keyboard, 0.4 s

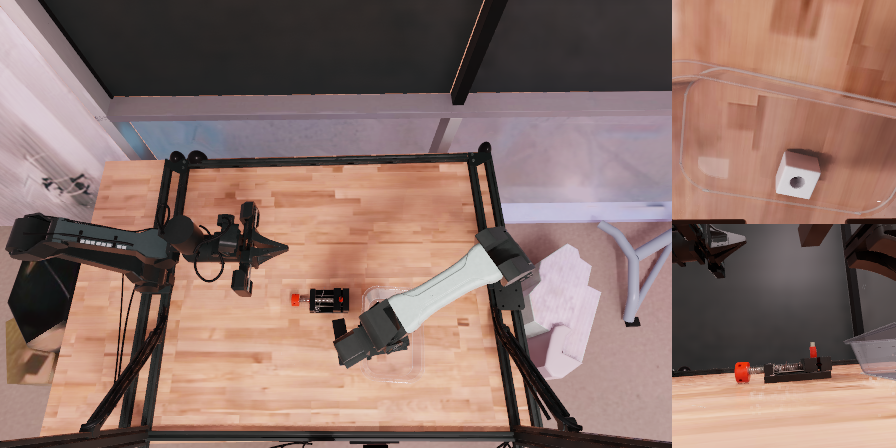R 152 971 145, 12 99 5, -17 -3 98, 9. Camera 1067, 0 92 40, 100 0 0

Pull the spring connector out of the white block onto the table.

> a3 r11 s44 e7 j14 x9
